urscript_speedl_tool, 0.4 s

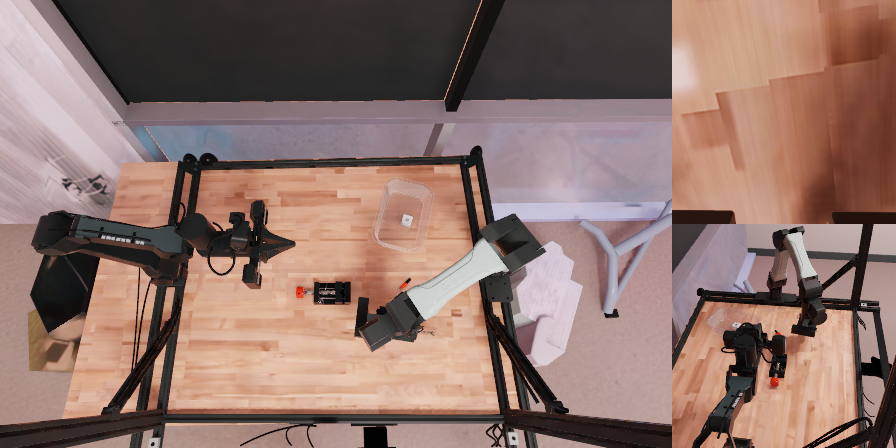R 196 1029 143, 3 100 2, 14 -2 99, 8. Camera 1067, 0 92 39, 100 0 0

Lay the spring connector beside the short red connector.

speedl(in_tool([0.026, 0.085, 0.003, 0.00, -0.01, 0.01]), a=5)
rq_move(255)
